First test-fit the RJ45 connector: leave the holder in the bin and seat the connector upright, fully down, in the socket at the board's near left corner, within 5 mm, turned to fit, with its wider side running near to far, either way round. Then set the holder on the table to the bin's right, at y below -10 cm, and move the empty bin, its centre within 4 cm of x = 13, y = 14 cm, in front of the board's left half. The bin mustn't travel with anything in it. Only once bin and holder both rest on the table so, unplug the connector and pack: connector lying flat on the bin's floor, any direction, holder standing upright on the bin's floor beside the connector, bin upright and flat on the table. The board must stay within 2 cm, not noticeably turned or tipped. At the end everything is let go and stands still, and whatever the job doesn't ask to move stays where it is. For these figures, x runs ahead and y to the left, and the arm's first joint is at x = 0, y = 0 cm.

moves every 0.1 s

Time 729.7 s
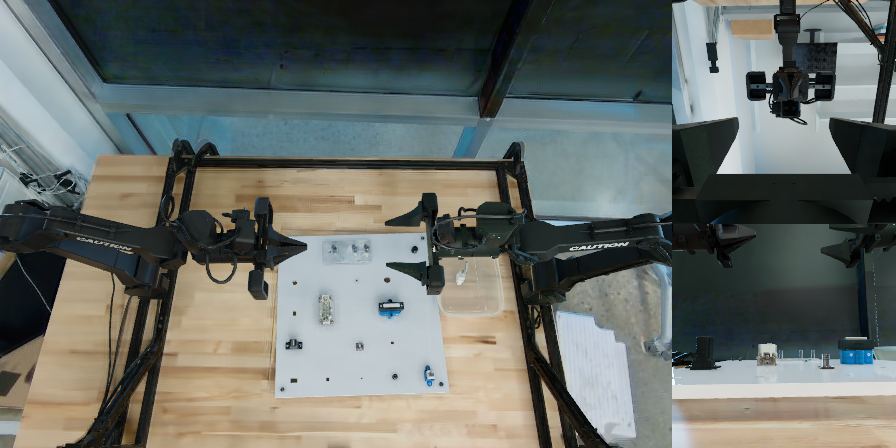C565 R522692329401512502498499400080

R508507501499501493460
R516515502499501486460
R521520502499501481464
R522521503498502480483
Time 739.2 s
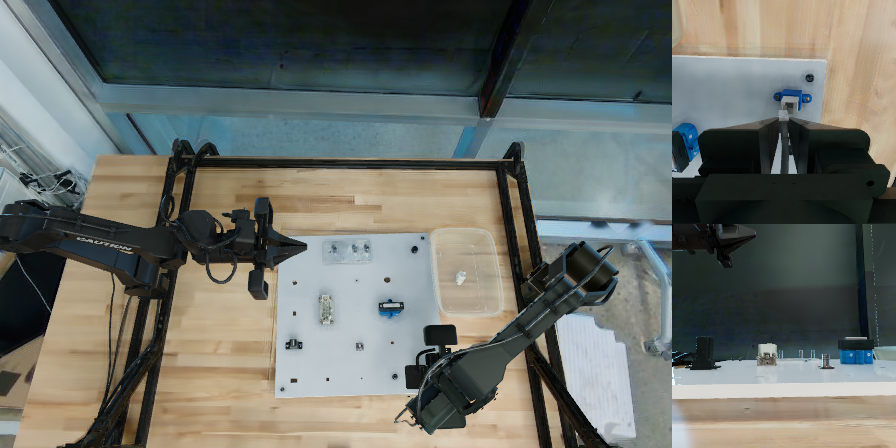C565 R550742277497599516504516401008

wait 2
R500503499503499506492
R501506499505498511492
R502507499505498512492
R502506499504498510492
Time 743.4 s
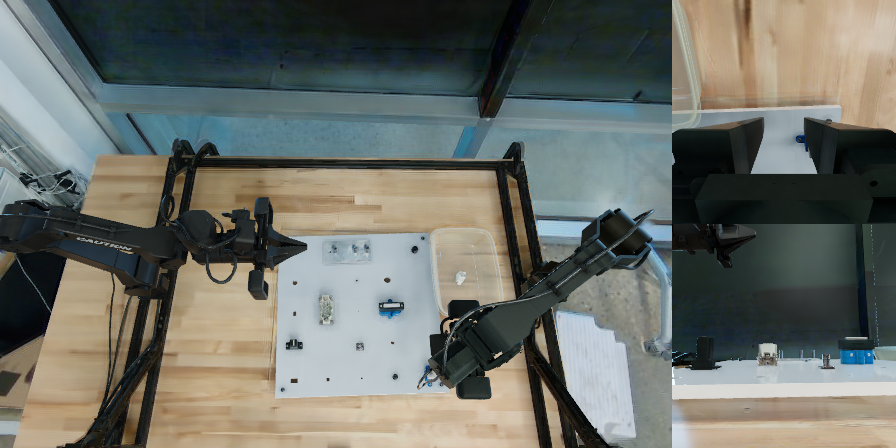C565 R565741287502600500499500400035

R505501535500504500500
R504503536500504499500
R504502535500505499500
R504502536500505500500
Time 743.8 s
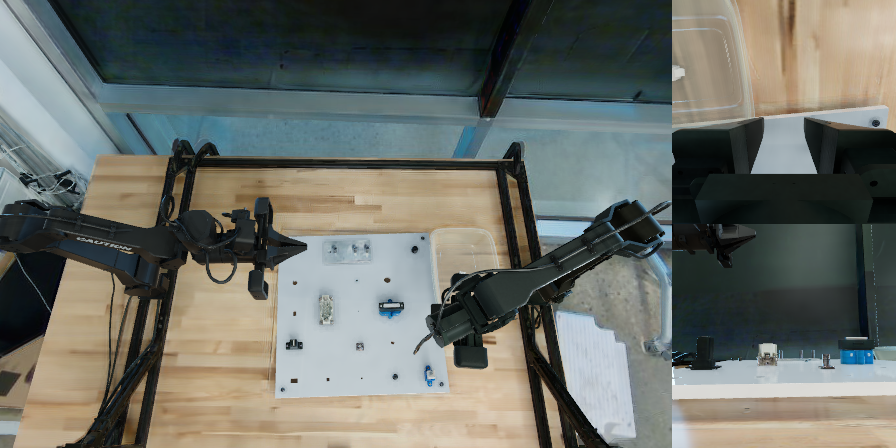C565 R567742300502600500493500400035

R504502535500504500500
R504502536501504499500
R504501536501504500500
R504502535500504500500
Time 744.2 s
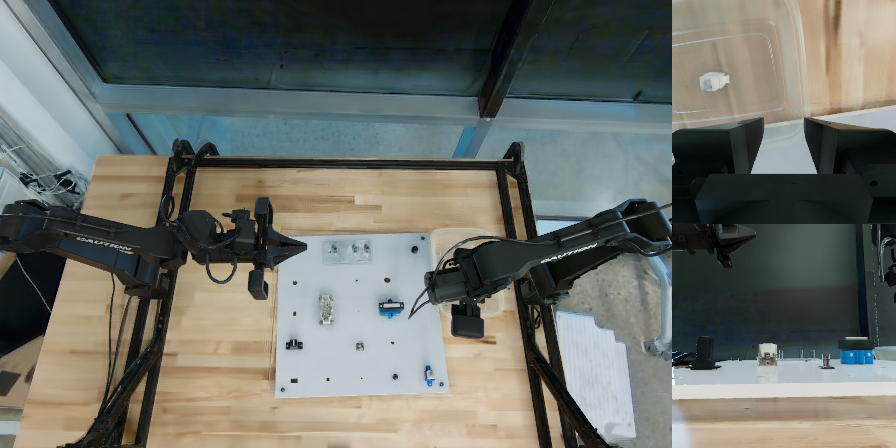C565 R569742316503600500486500401035

R503502520
R502501516500502500500
R502502518500503500500
R502502521500503500500
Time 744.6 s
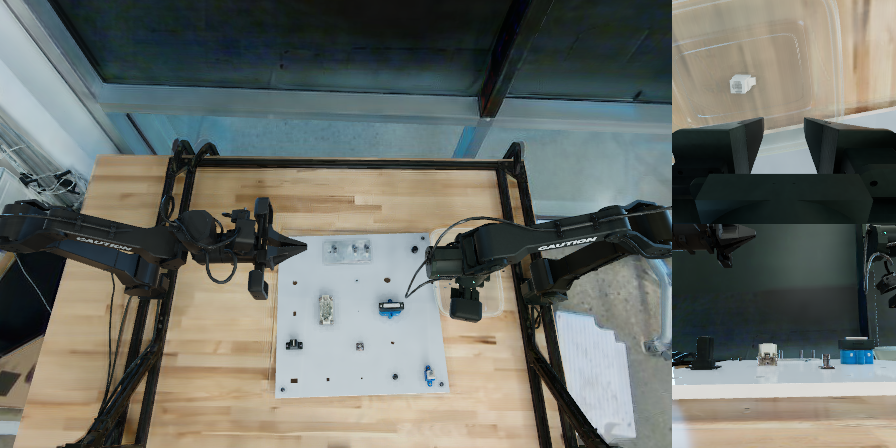C565 R570743324503600500482500402035

R502502516
R502502513500501500500
R501502509
R501503505500501500500
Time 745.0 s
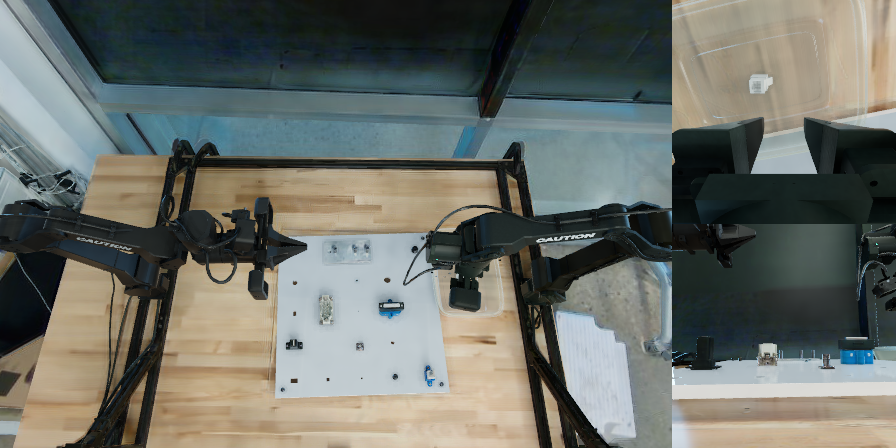C565 R570743328503600500481500402035

R500505502
R500506502
R500506502
R500506502
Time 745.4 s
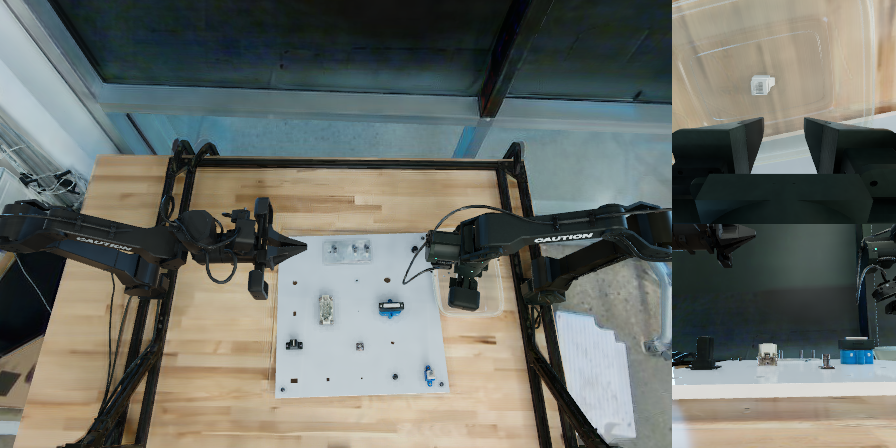C565 R570745329503600500481500402035

R500506502
R500504502
R500502501
hold
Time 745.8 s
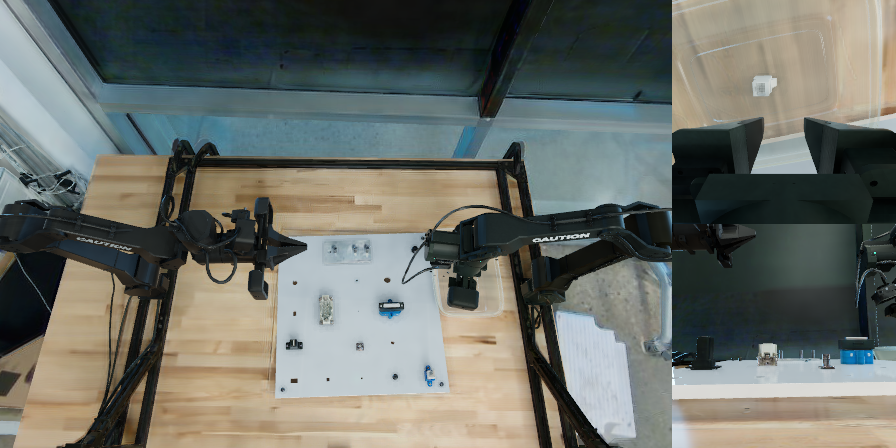C565 R570747330503600500481500402035

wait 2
R508507506500501499500
R515512511
R512510509
R507510506
